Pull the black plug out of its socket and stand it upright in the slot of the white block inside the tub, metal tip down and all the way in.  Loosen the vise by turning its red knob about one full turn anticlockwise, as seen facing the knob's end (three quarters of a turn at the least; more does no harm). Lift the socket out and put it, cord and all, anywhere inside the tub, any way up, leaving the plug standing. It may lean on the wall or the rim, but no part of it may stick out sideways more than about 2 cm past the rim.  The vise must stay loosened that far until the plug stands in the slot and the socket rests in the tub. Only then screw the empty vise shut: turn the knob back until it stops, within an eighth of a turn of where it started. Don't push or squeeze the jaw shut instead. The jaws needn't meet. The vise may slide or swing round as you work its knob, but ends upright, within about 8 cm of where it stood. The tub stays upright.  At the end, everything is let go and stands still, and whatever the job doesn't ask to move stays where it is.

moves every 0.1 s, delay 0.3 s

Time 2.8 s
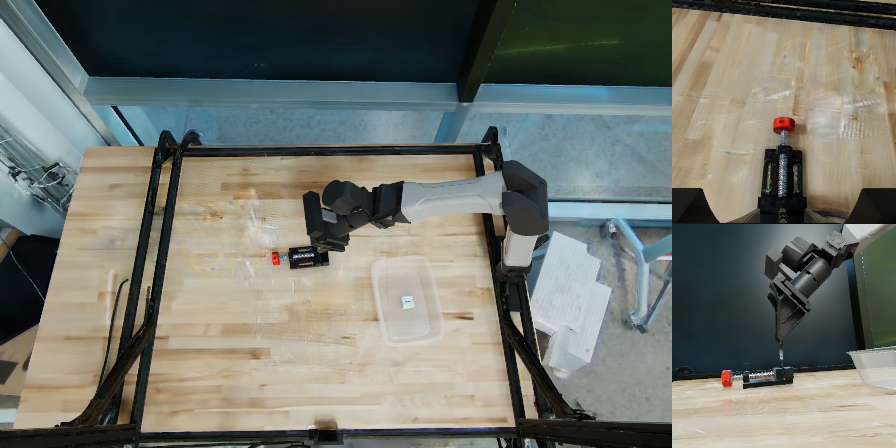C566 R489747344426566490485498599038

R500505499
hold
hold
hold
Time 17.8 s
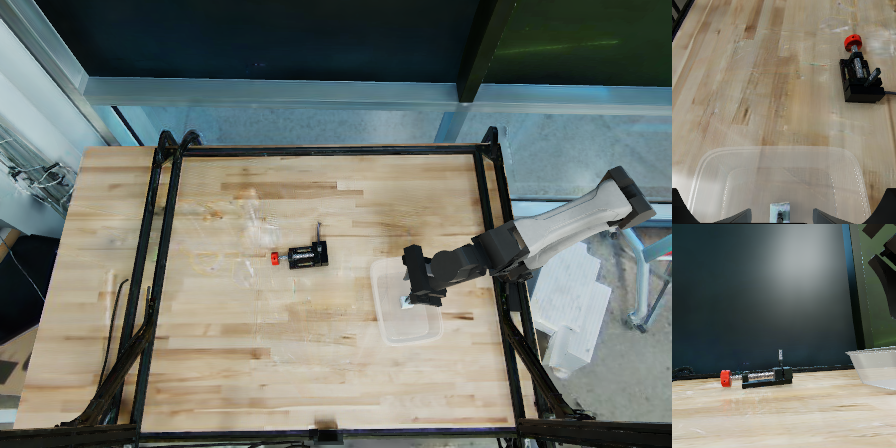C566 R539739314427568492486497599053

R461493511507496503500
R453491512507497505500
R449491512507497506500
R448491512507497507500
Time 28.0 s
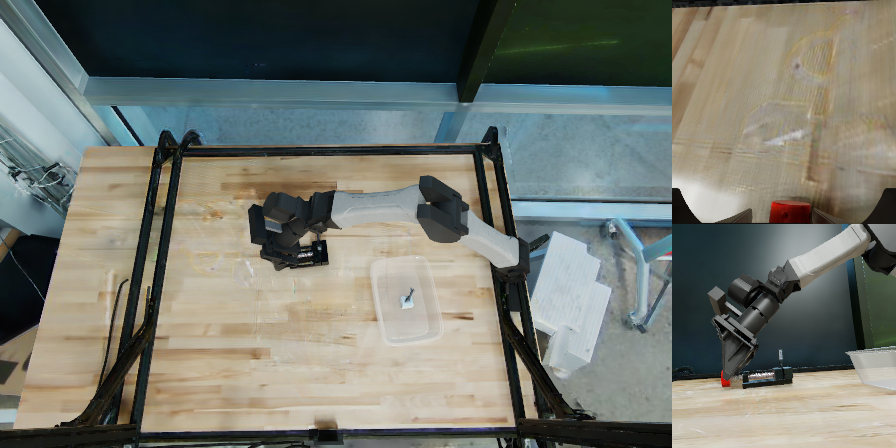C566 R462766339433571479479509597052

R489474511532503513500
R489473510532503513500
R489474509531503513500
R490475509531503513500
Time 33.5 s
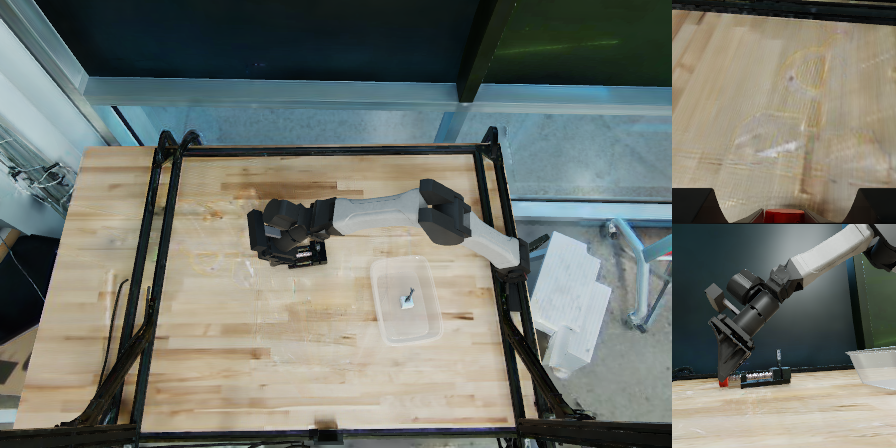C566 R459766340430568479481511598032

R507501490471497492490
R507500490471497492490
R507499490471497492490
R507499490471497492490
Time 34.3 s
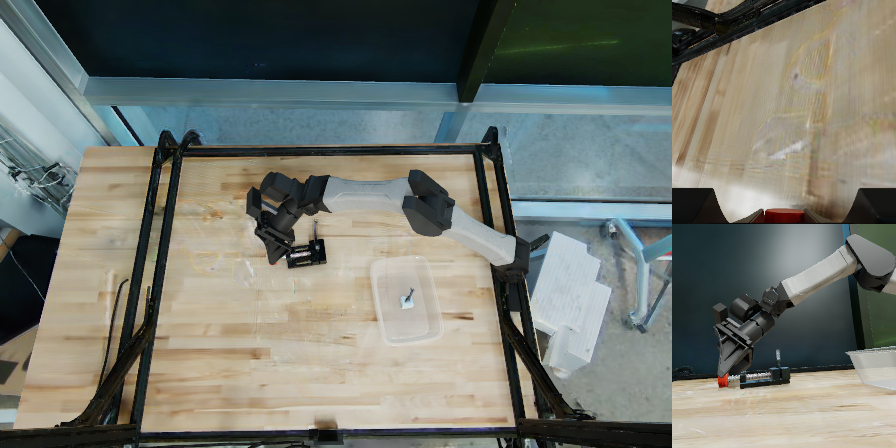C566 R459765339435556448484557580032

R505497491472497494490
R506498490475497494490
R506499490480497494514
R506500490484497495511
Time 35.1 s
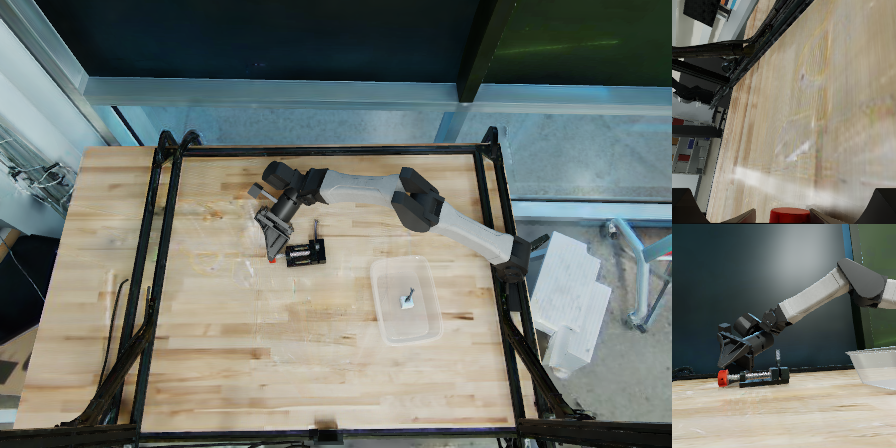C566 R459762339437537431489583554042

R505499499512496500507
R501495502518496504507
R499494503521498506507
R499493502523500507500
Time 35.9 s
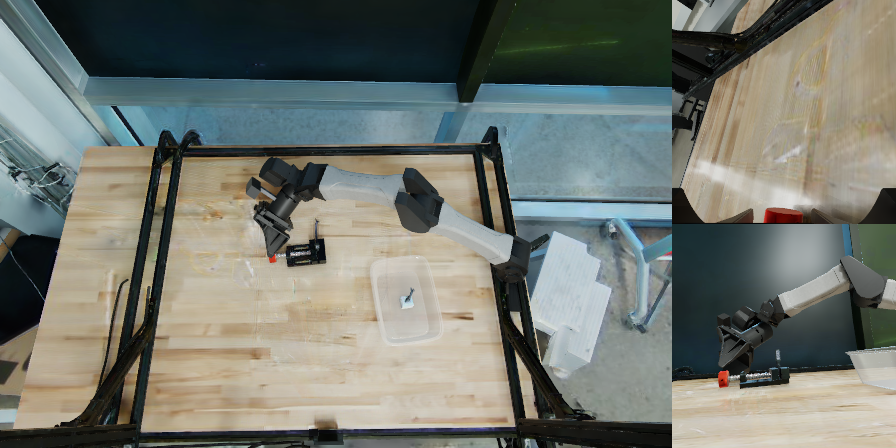C566 R459763343437549439483568572051

R497490500528501509500
R499493500528501508500
R501495500528501507500
R501494500528501507500
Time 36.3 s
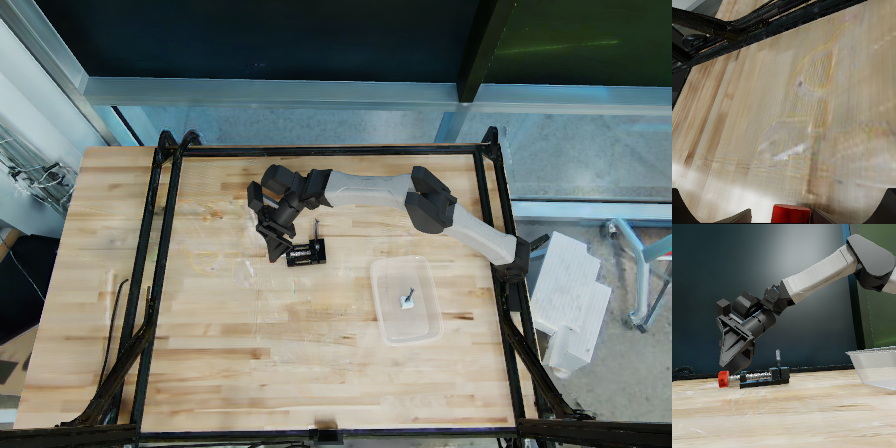C566 R459761341433557452479547586053

R500491500528501508500
R500489500528501508500
R500488501528502508500
R500487501527502508500
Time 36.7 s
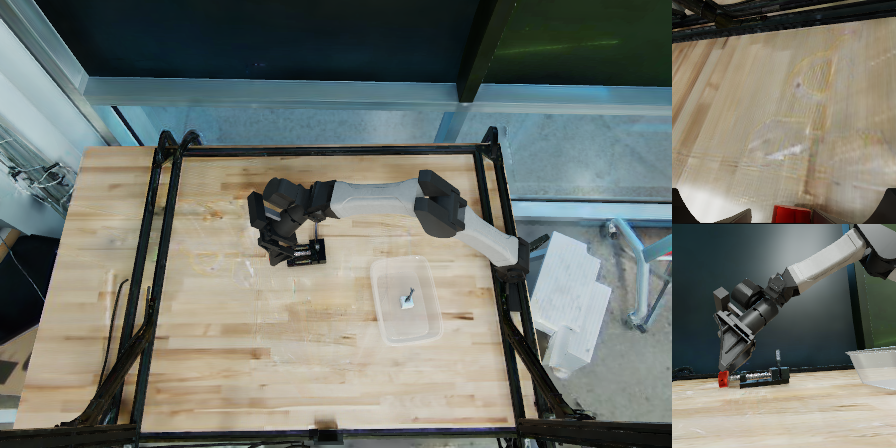C566 R459763341430563467477523594053

R501488502527502508500
R501489502527501508500
R502490502528501508500
R502489502528501508500
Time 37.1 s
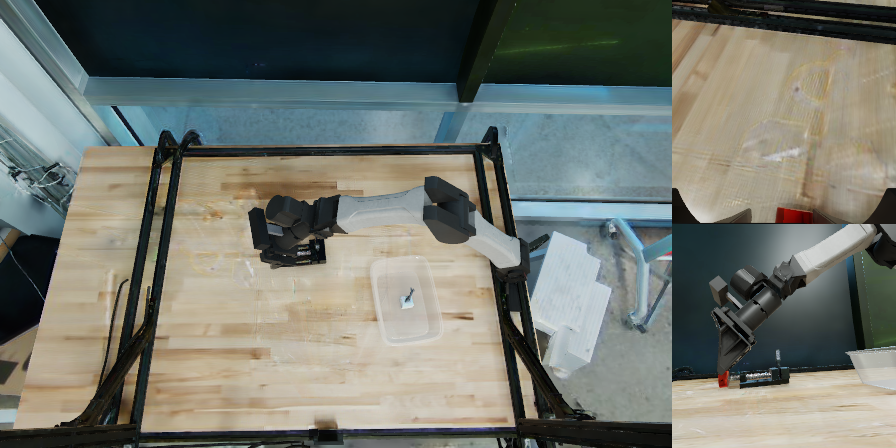C566 R459762340425565483476497597053

R502490502528502508500
R501490503527502508500
R502491503527502508500
R502493504527501507500
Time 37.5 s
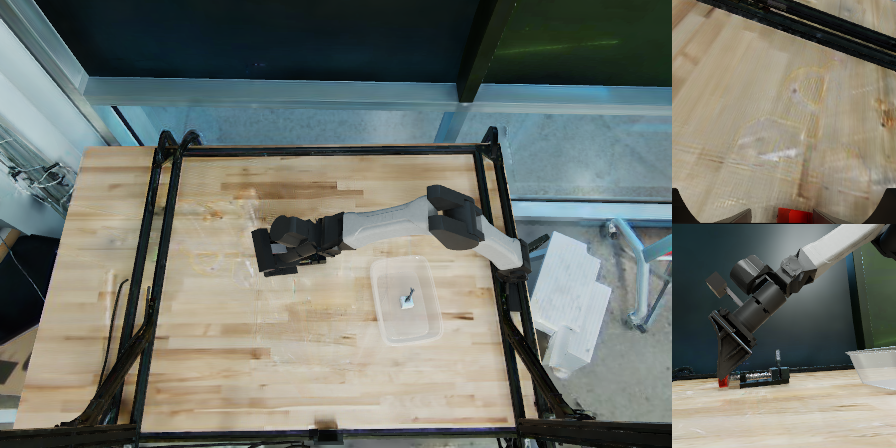C566 R459763339422562499476472593053

R503494504524501506488
R503495504520501505488
R504496504515501504494
R506503501510500501506
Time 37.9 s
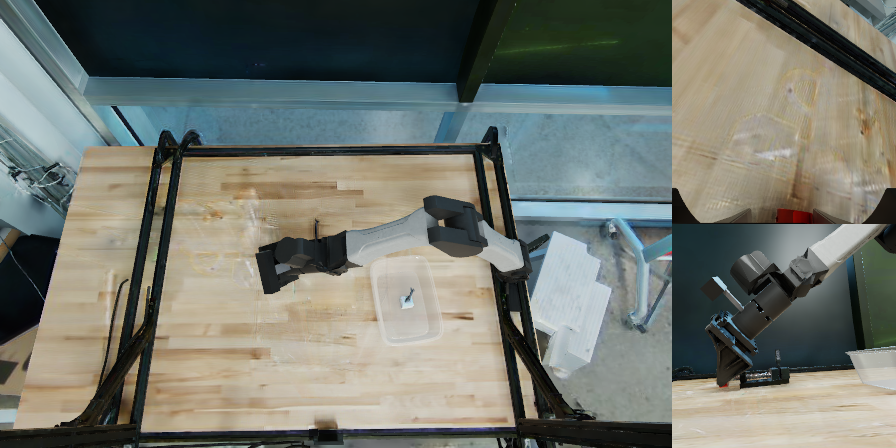C566 R459764340418556513478449583047

R506507500508499500500
R506508500506499499500
R506510500504499498500
R507511499503499497500
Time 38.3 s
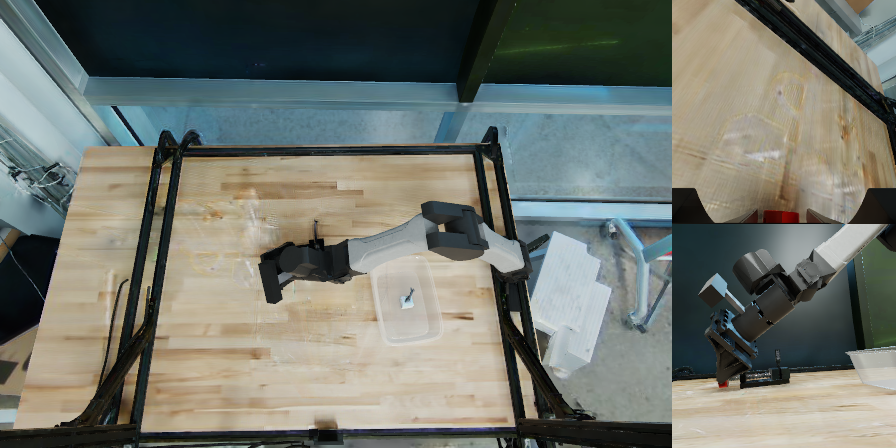C566 R458763342416550520482439577042

R508512499502500496500
R509513499502500496500
R509513499502500495500
R509513499502500495500
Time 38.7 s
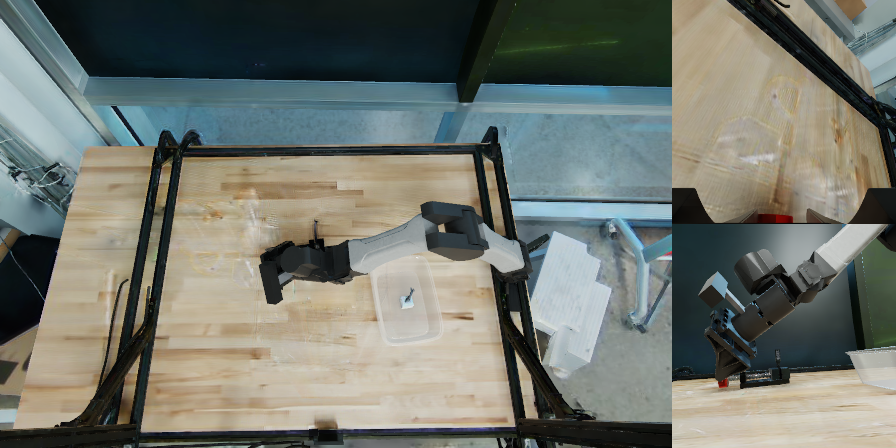C566 R457762342415548520483437576042

R509513499502500495500
R509513499502500496500
R508512499501500496500
R505508498
R501502498
R500502498
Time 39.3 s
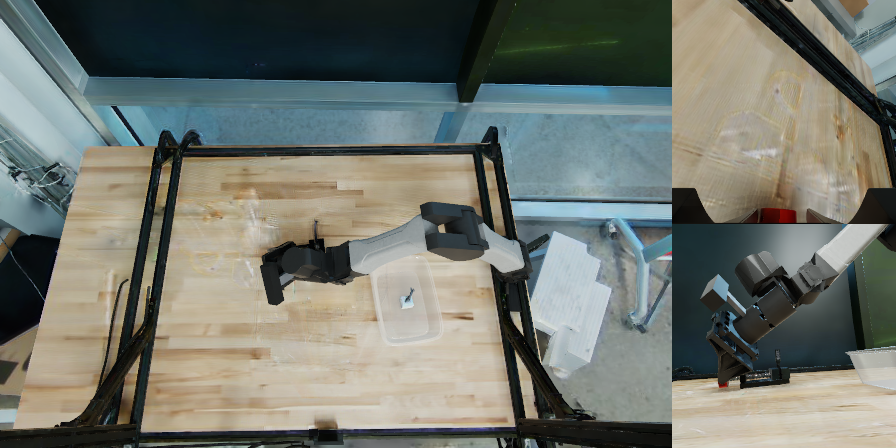C566 R459765343416550521481436575042

R500502499
hold
hold
hold
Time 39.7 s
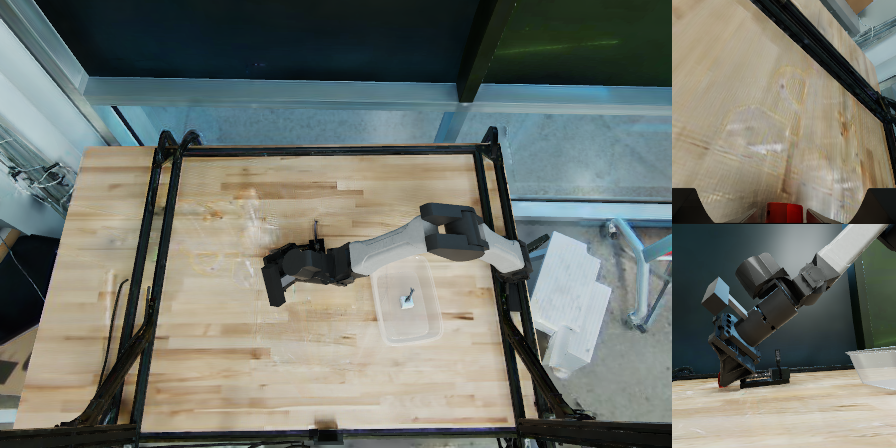C566 R460765342416550521481436575042

hold
hold
hold
R498498499
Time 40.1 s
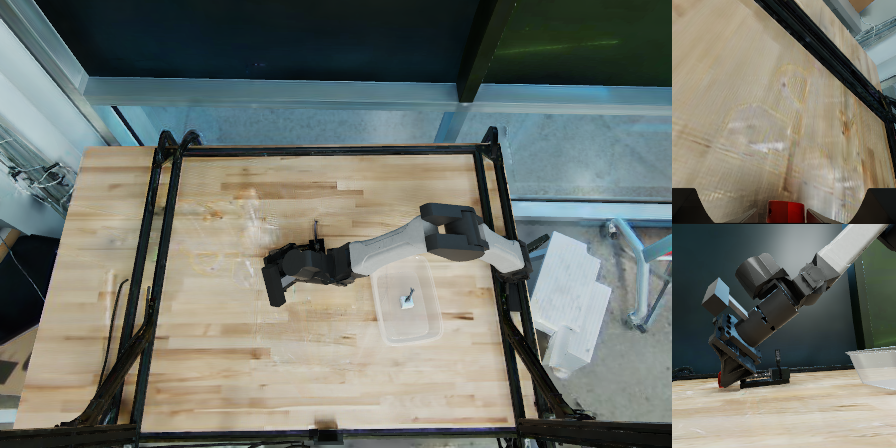C566 R460765342417551521480437575042

R498498499
R498498500501500501500
R498498501502501501500
R497498502504503501500
R496497503506504502500
R496497505507505502500
R497498506508505502500
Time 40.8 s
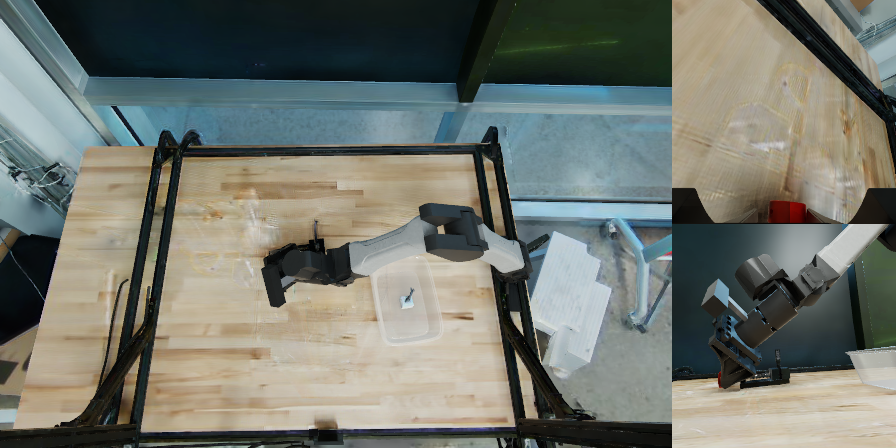C566 R460766342417551522481436574042

R497498506506504502500
R498499506504503502500
R499499506503502502500
R499500506
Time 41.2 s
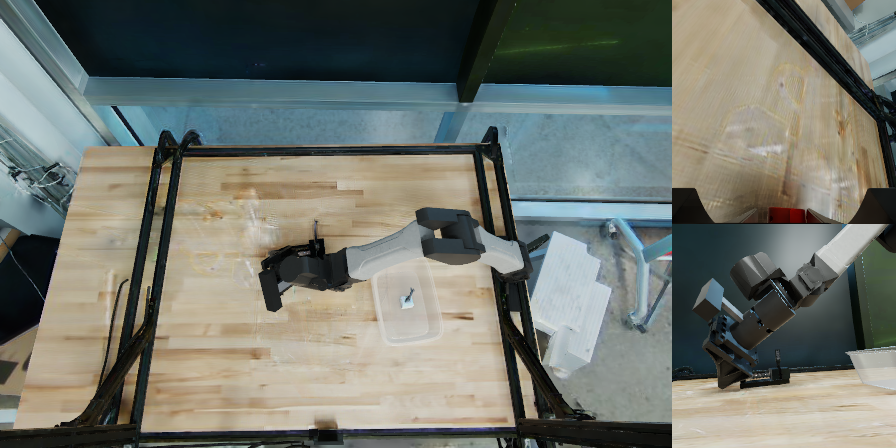C566 R459766342417549528483431571042

R499500505
R499500505
R499500504
R500500505
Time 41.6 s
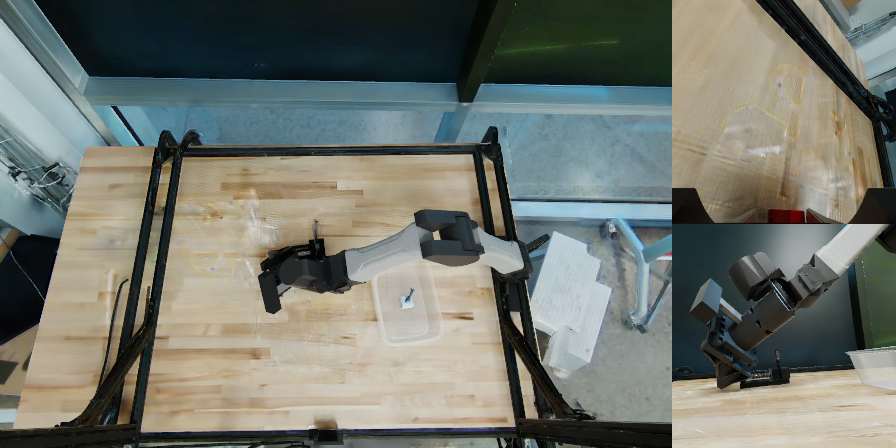C566 R458765342417548529484430570042

R500500503
R500500502
R501500502
R501501502
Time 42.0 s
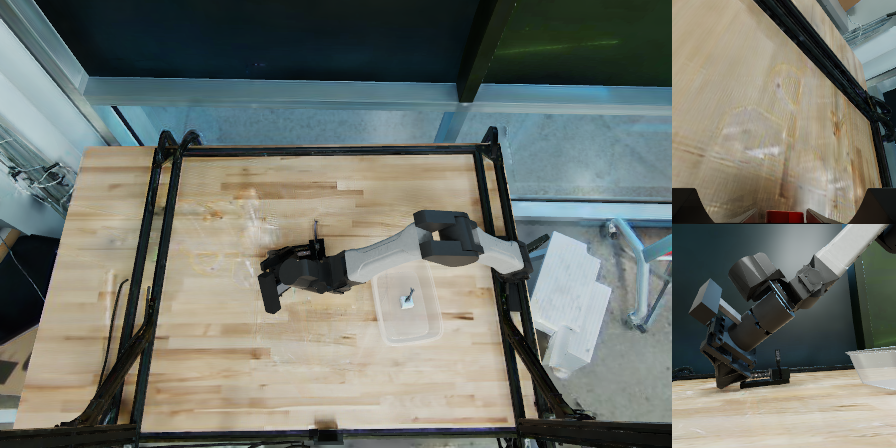C566 R458765343417547529485430569042

R501501501
R502501501
R502502501
R502502501
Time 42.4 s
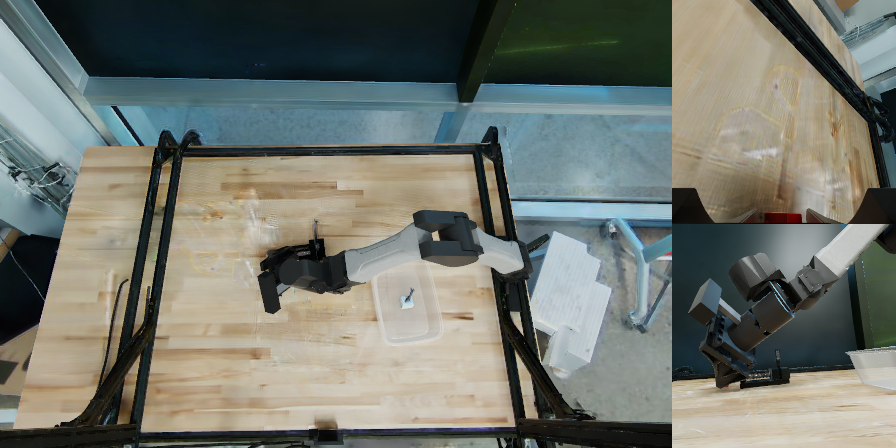C566 R458765343416546530486429569042

hold
hold
hold
R501500501499500499475
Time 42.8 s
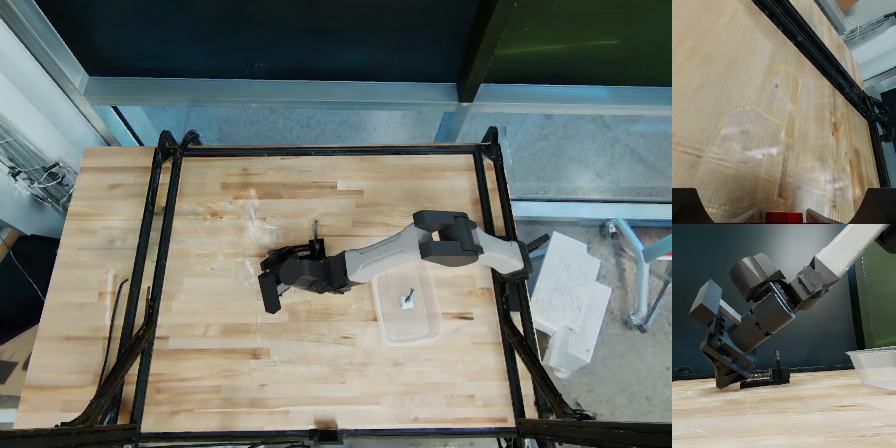C566 R458765343417546530486429569042

R501500501499500499475
R501500500499500499486
R501500500499500499487
R501500500499500499487
R501500500500500499487
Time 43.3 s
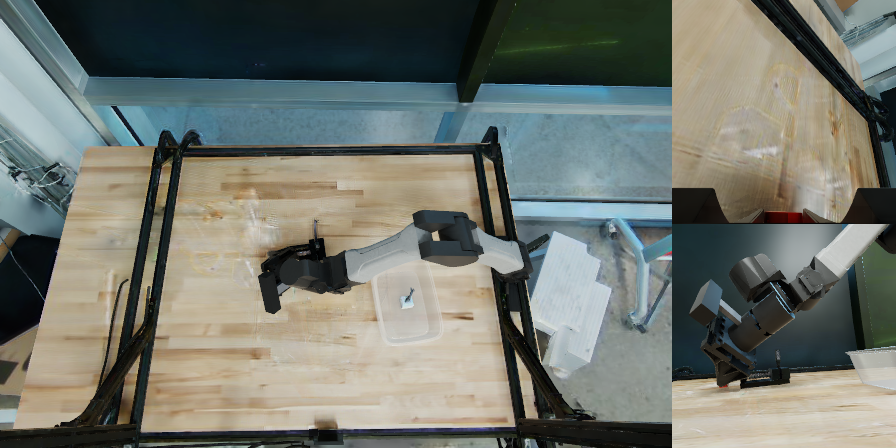C566 R458765343417546530486429569031

R501500500498500499490
R501500499
R501501498493500498490
R502501498489500497490
R503502497483500495490
R503502496478500494490
R504503496474500493490
R504503495472499493490
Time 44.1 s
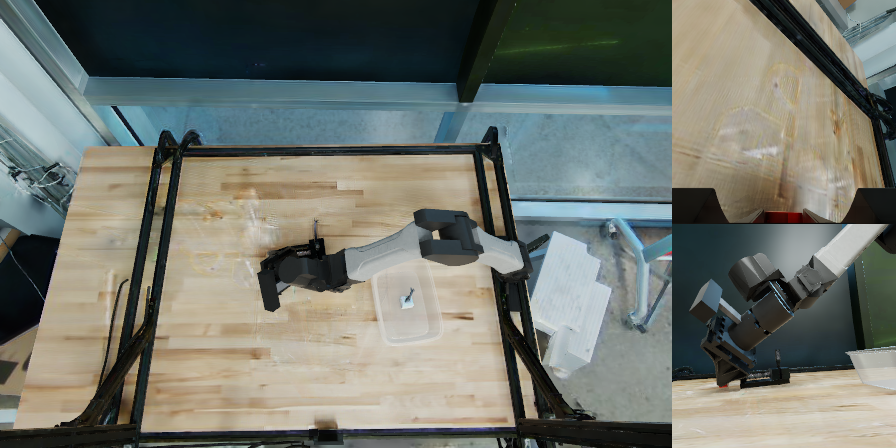C566 R458765343417549527485434574031

R504503495471499493490
R505503494471499493490
R505503494472499493490
R505503494472499493490
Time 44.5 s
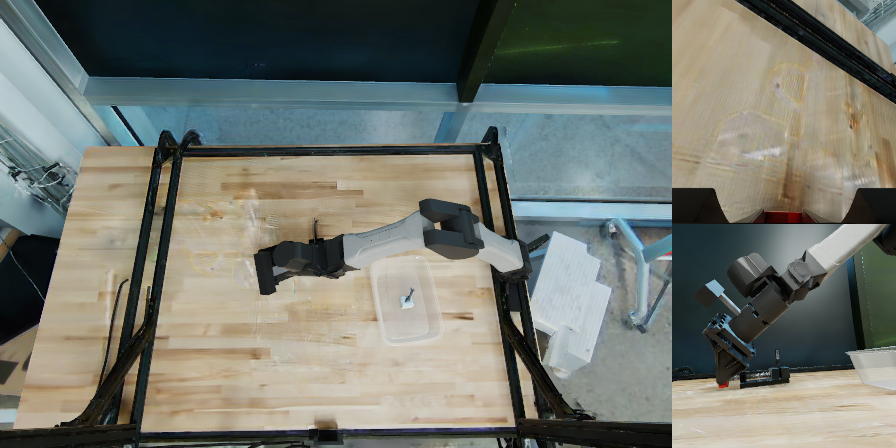C566 R458766342420558515484455588031

R505503494472498493490
R503503493472498493490
R500503492472498494490
R498502490472498495490
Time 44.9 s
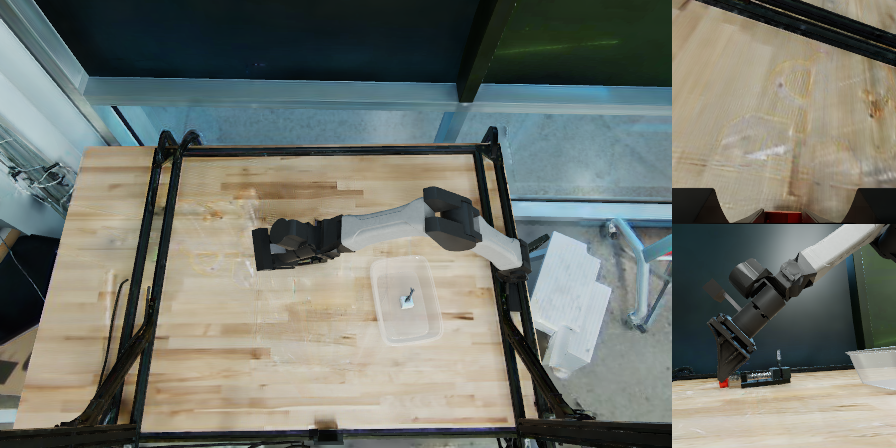C566 R459765342424564498483482597031

R498502490471498496490
R498501490471499496490
R498501490471499496490
R497500490471499496490
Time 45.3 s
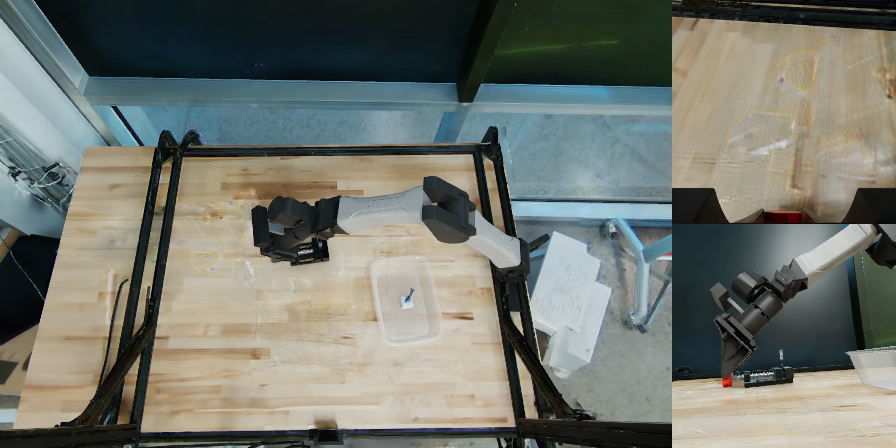C566 R460765342427566481484510598031

R497499490471498496490
R497499490471498497490
R496498490471498497490
R496498491471498498490
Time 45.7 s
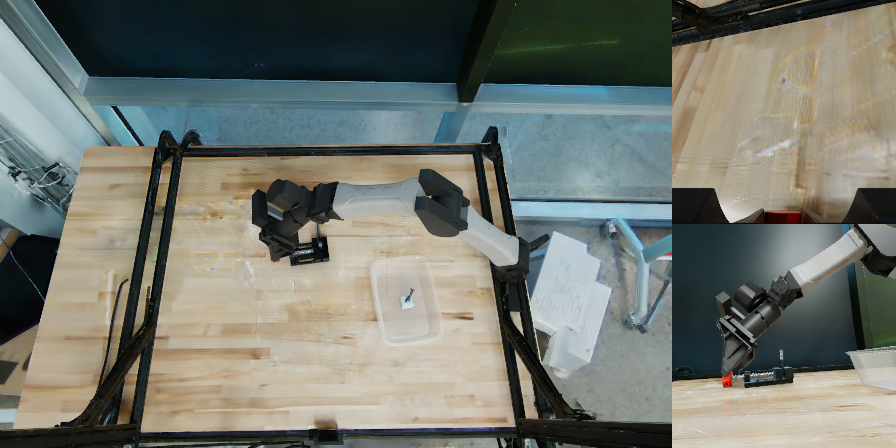C566 R460764342429562465486537592031

R496497491471498498490
R495497491471498498490
R495497491472498498490
R495496492473498499490
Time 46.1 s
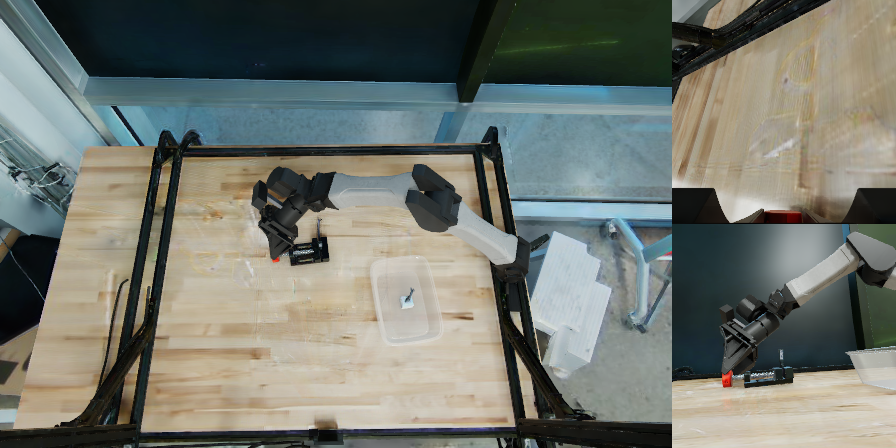C566 R460764342431553450490561578031

R495497492477498499490
R495497492481498500490
R495498492487498501490
R495499493492498501490
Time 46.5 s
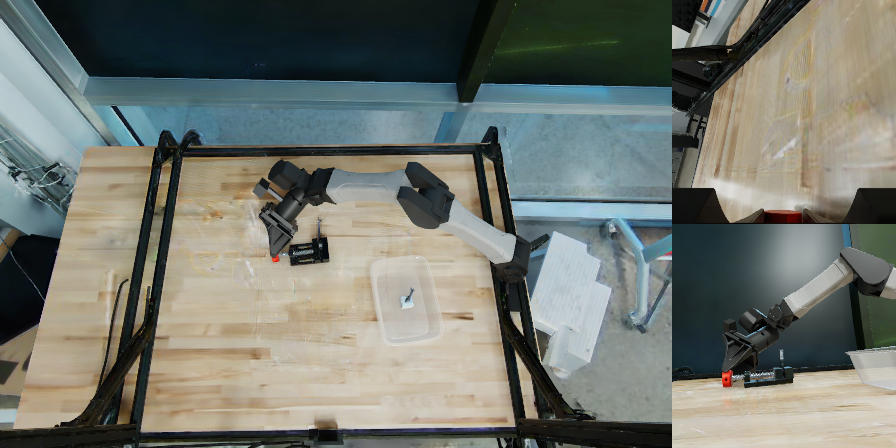C566 R460763342432541439493580560031

R495499493496498502490
R495498493498498502490
R495498493498498503490
R495499493498498503490
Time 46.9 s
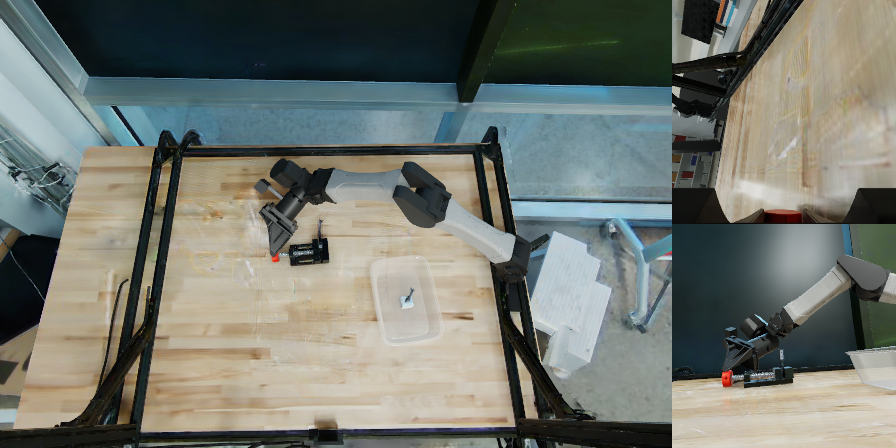C566 R460763342433536435495585552031

R495499493499498503490
R495498494499498503490
R496498497500499503490
R496499498501499503490
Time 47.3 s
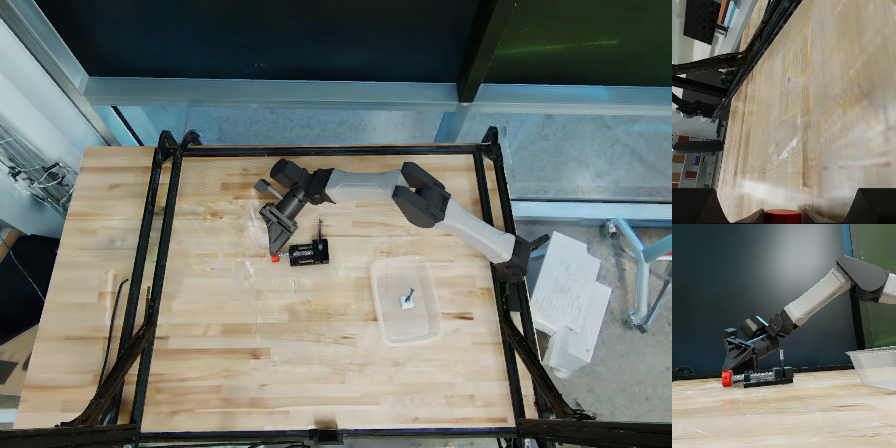C566 R460763342433535434495586550031

R497499498502500503490
R497498498502500503490
R497499499502500503490
hold
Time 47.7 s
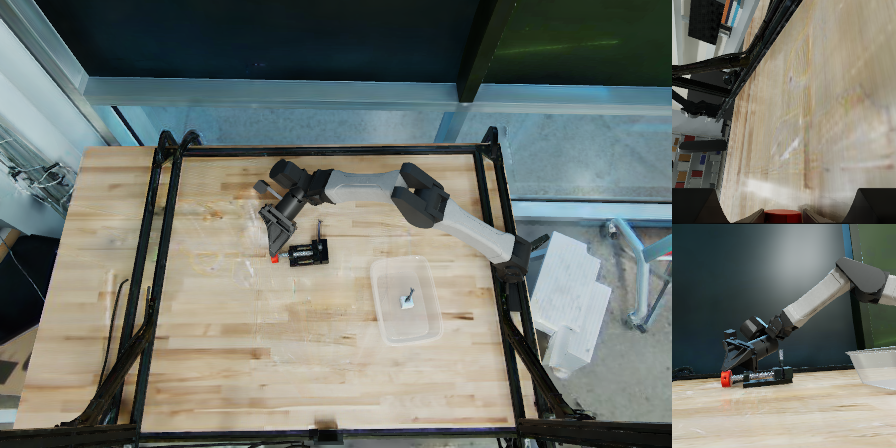C566 R460763342433533433495587549031

hold
R500501503
R501501503
R501501502
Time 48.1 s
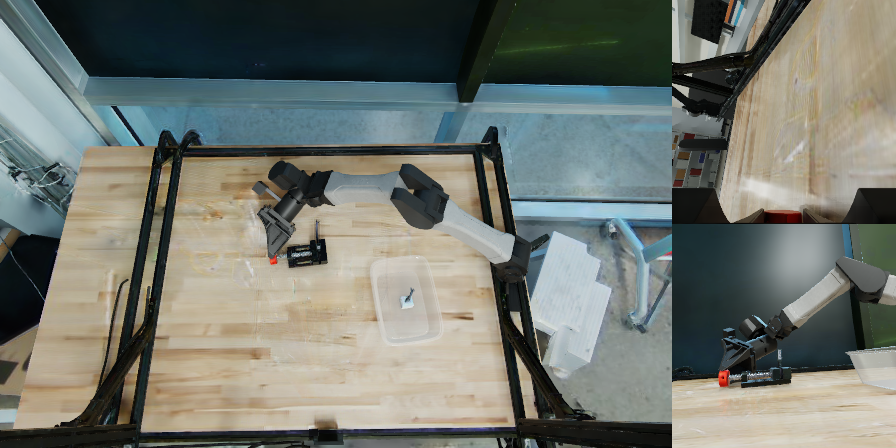C566 R459762341433532433492587550031

R501500502
hold
hold
hold
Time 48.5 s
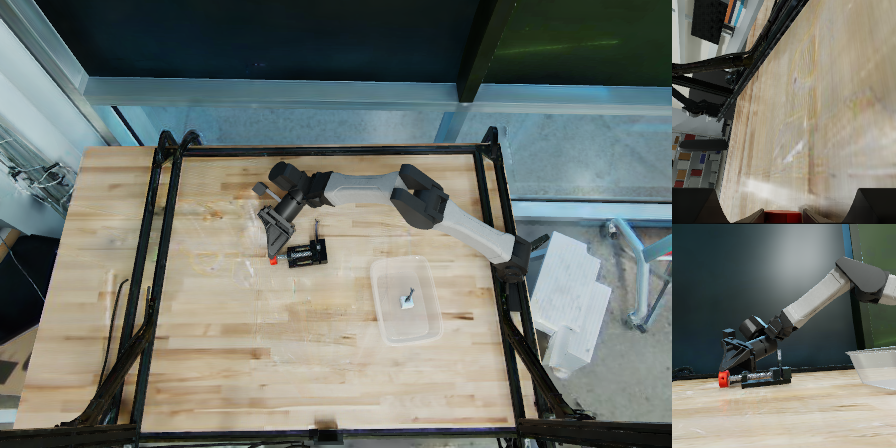C566 R459763340433532433493587549031

R500499501502500500514
R500499501502500500511
R500499501502500500510
R500501502502501498500
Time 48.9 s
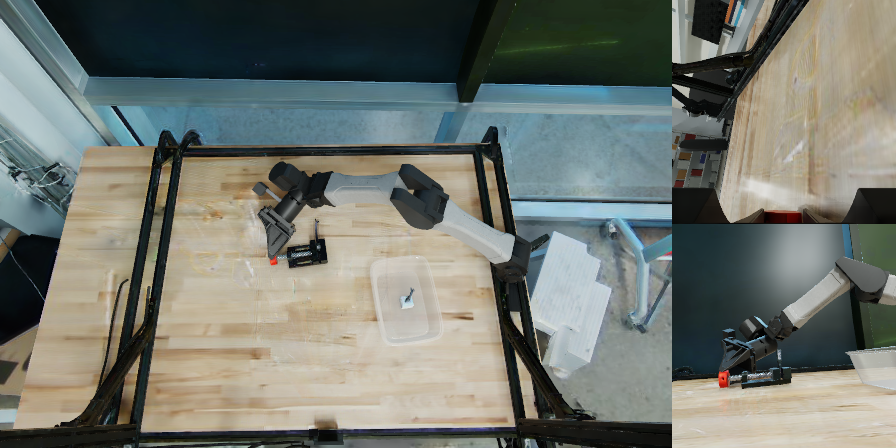C566 R459763340433532433493587549032

R501500503505501498500
R502498503509500498500
R503496505515500499506
R503492508519500500506
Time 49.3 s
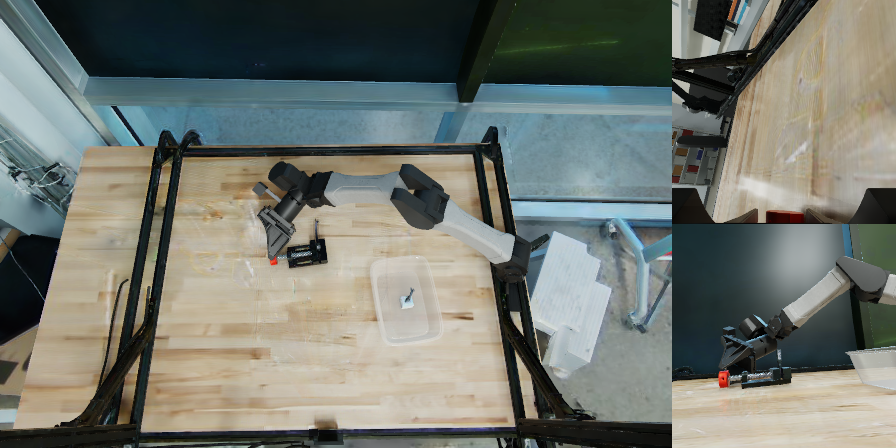C566 R459762340433532433489585552042

R504487511523500501505
R505482513526501503500
R510474509527500504500
R515466507527500505500
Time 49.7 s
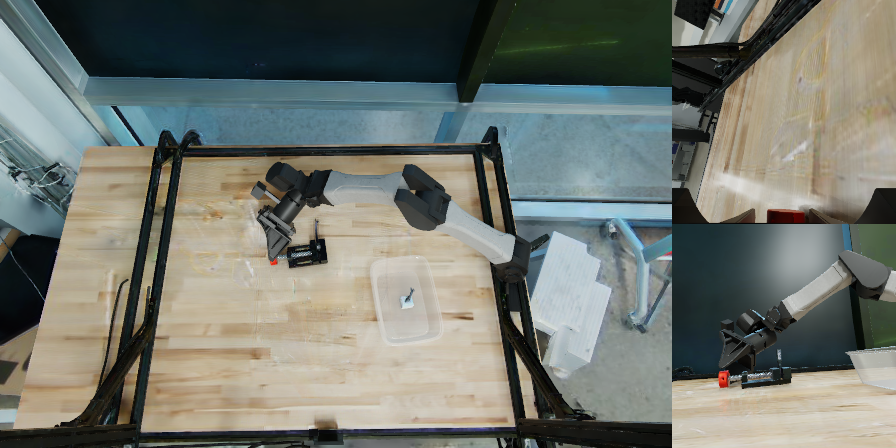C566 R459763341434543439488575565046

R523464500527500504500
R528467496526500503500
R531473496526500503500
R530476498526501503500
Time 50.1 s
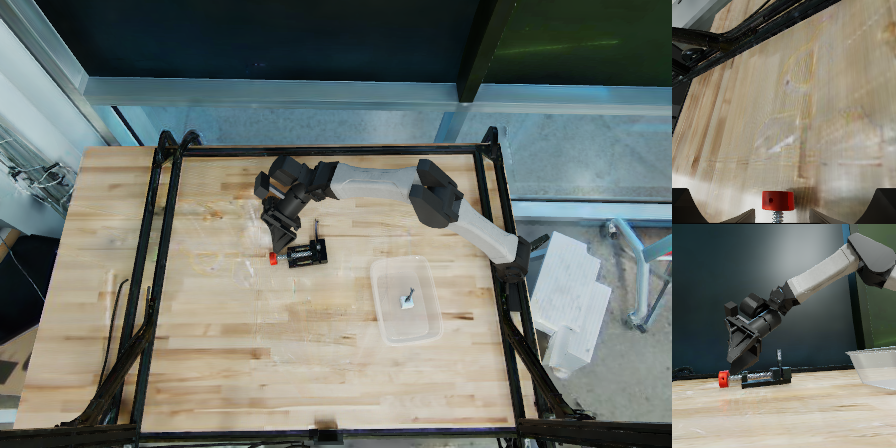C566 R464756346432557454487552584046

R529482502526501505500
R527484504526500507500
R524491506523499508493
R518496506520499509493
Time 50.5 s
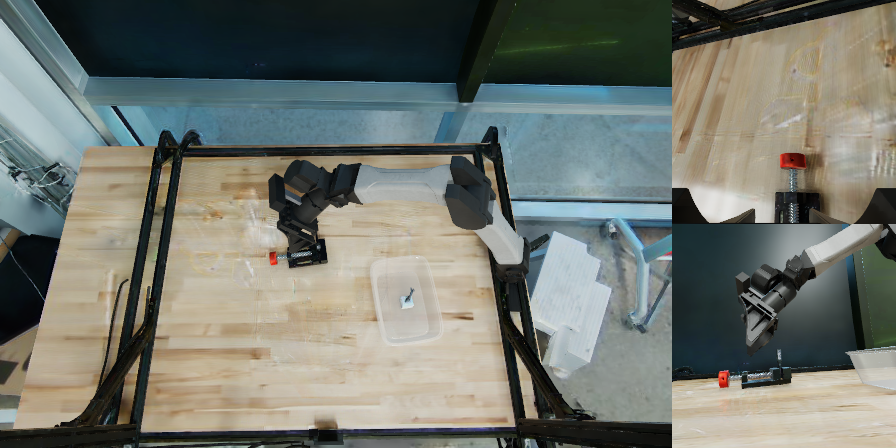C566 R476750344432567471486527595046

R509497505514499509495
R503501503509499507500
R498500500505499506500
R497500497502499506500
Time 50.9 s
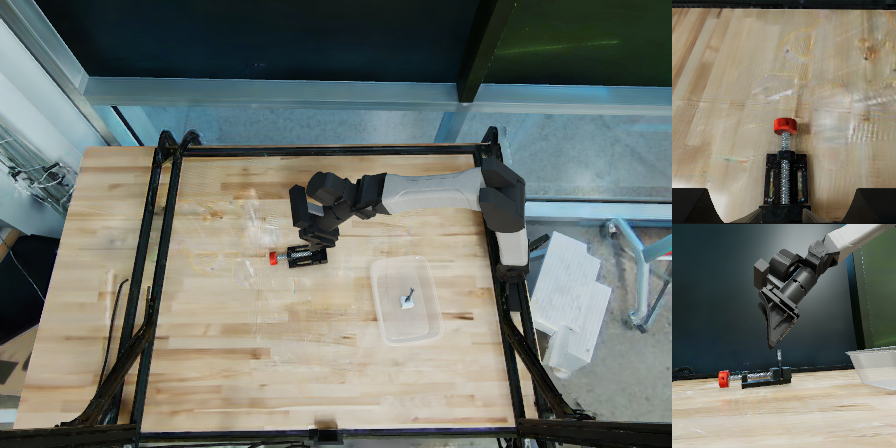C566 R487751346431570485483505598040

R498499494501499505500
R497496493499498505500
R495495493498498505494
R494496493497499505494
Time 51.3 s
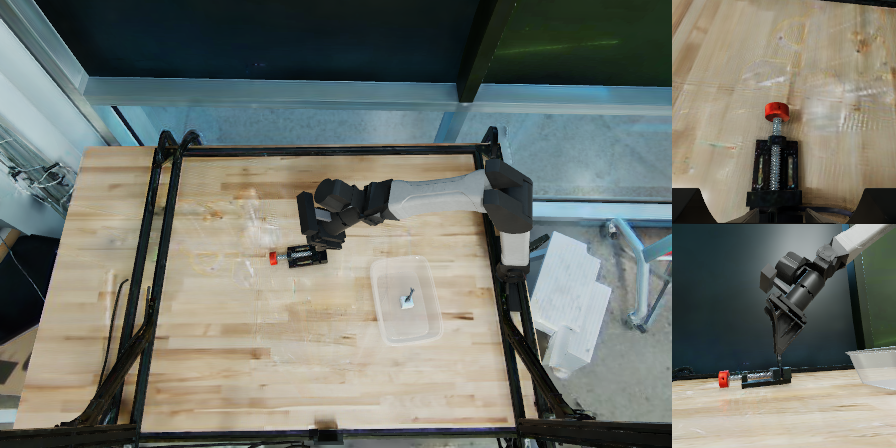C566 R489755348430571489483498599040

R495498492497499504500
R496497492497499504500
R496496492497499504500
R495495492497499504500
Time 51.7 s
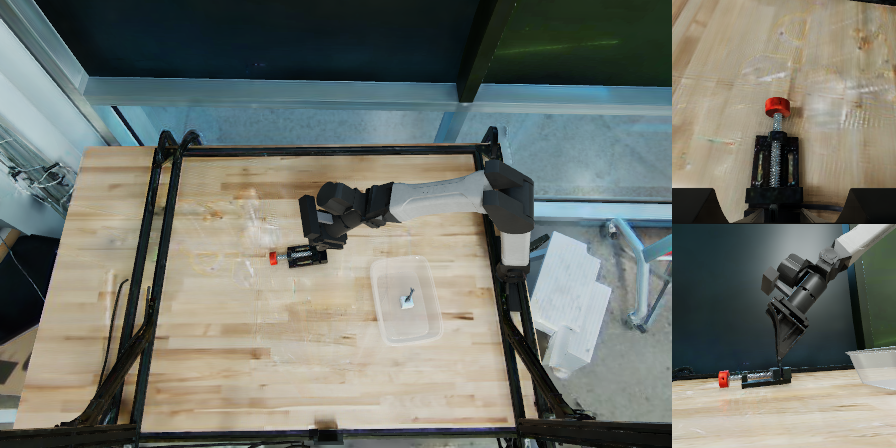C566 R490756348430571490482497598033

R494493492496499504500
R494491492496499504500
R494492492496499504500
R494492492496499504500
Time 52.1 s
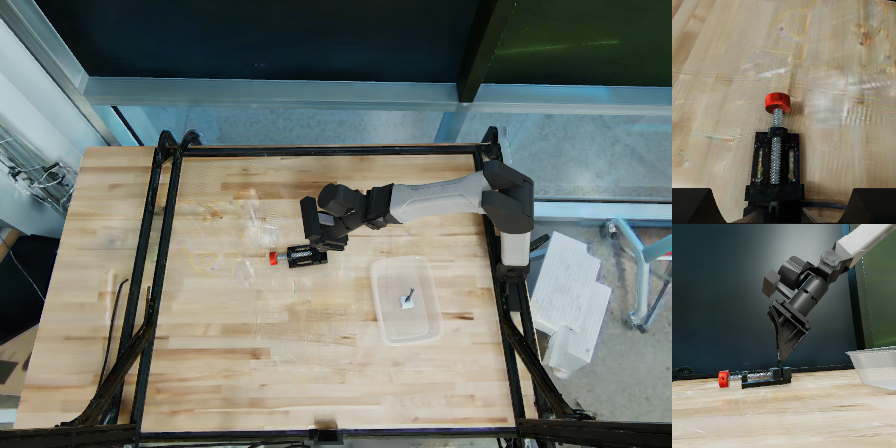C566 R490757348430571490483497598033

R495492492497499503500
R496494493497499502500
R498496494497499501500
R499498497
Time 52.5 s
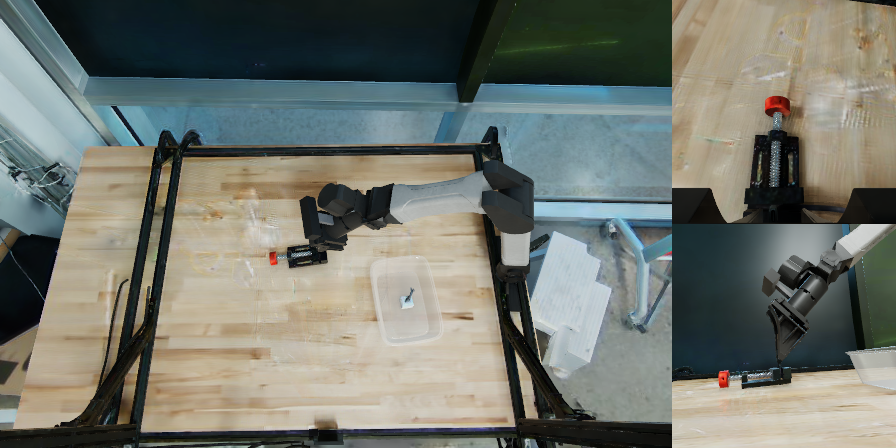C566 R489756347429569490482497598033

hold
hold
R499499502
R499499502
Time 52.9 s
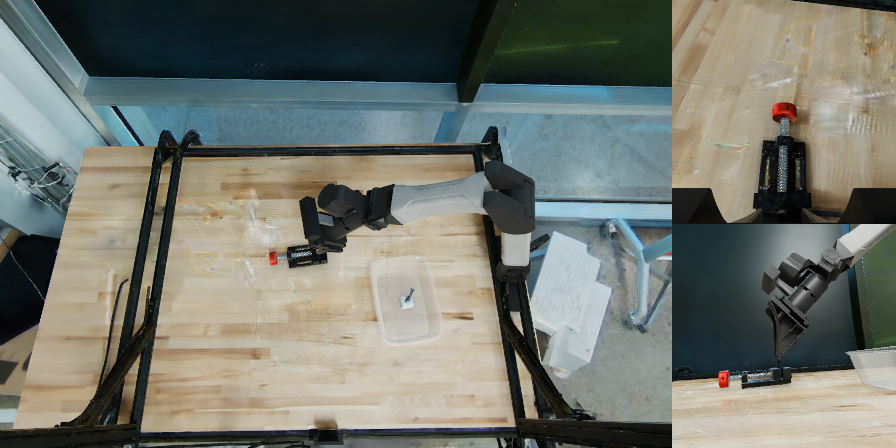C566 R489755345428568487481499598033

R499499502
hold
R499499501500500500466
R499499501500500500466
R499499500500500500479
R499500500500500500495
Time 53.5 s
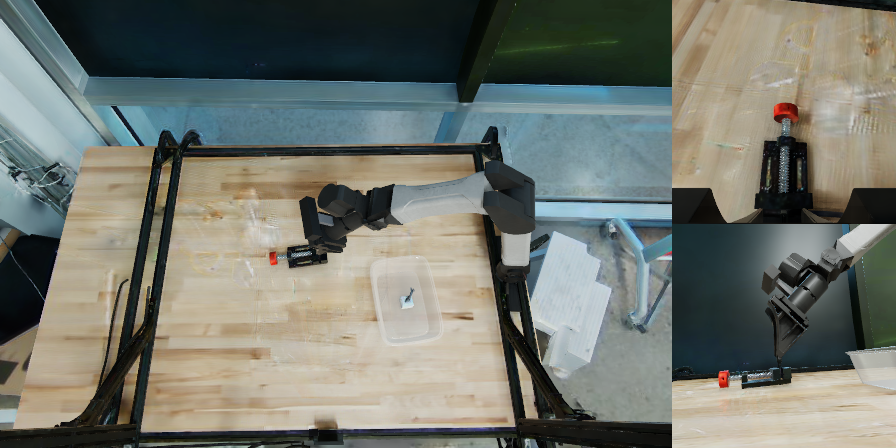C566 R489755345428568487481499598020

R499500500500500500495
R499500501500500500495
R499500500
R499500500
R499498500
R498497501
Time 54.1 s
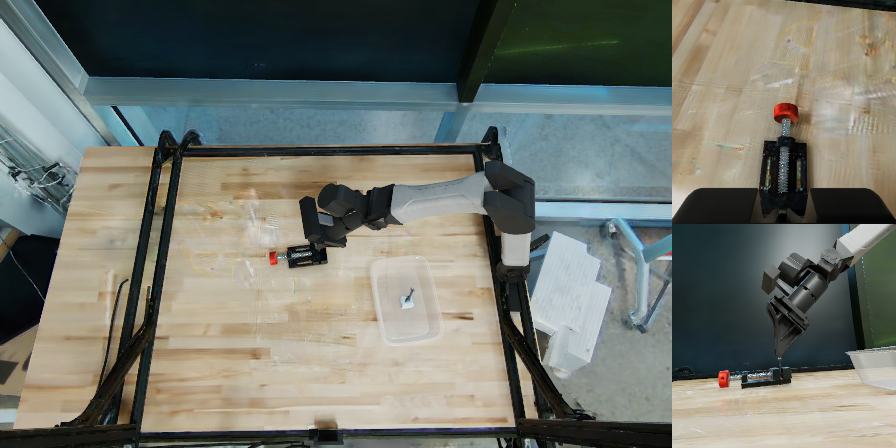C566 R489755345428568487481499598005

R497493500
R496489500
R496482500
R496477501
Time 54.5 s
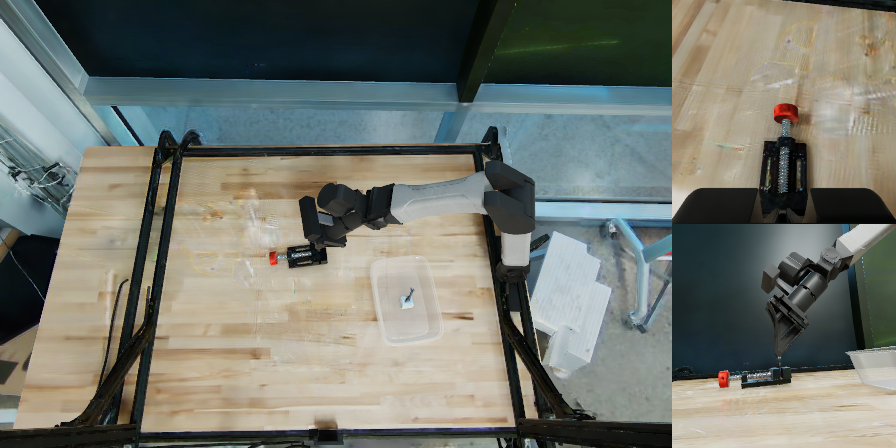C566 R488754345429569487481500598005

R497468500
R500461499
R510462493502499497495
R521466487503498493495
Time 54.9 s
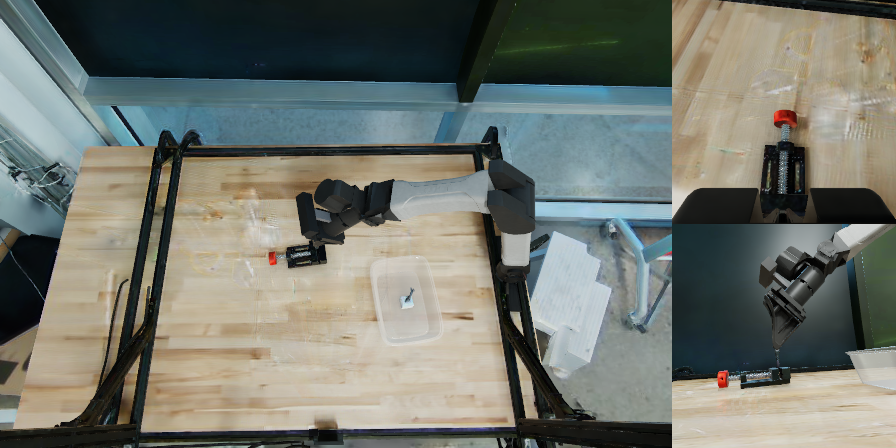C566 R486748346428568487481499598005

R532482477504496488495
R541496470506495485495
R542508473507496484495
R544514475508496483495
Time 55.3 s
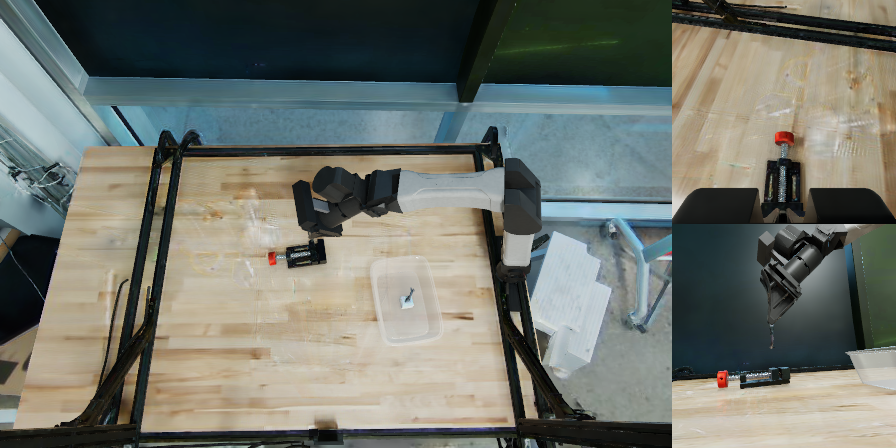C566 R486734343427567486479498598005

R544516478509496483495
R546518477509496482495
R539517484508497485495
R540518484508497484495
